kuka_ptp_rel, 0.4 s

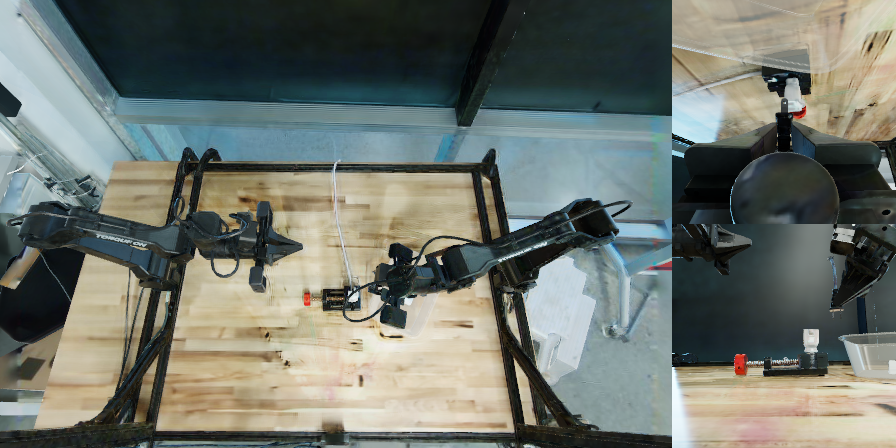R joints 15 83 53 -24 15 20, 366 52 126, 62 -10 -78, 17 99 1, 12. Camera 462 308 1023, 0 -43 -90, -100 -1 1

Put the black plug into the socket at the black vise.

PTP_REL {A1 -3.29, A2 4.64, A3 3.73, A4 2.42, A5 -6.12, A6 -7.35}
GRIP(0.0)
